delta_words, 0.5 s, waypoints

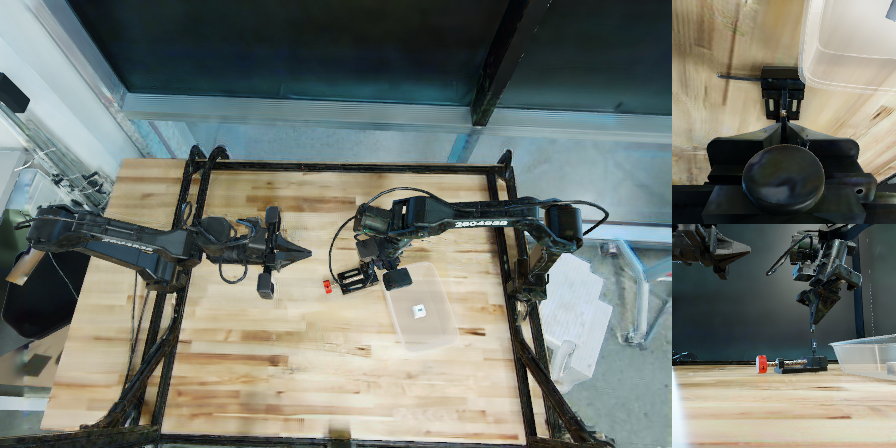R 85 912 317, -31 95 -9, 31 1 -95, 6. Camera 1027, -1 91 42, 100 1 0

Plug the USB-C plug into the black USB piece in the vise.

R right 1 down 5 away 1 tipaway 0 close 6
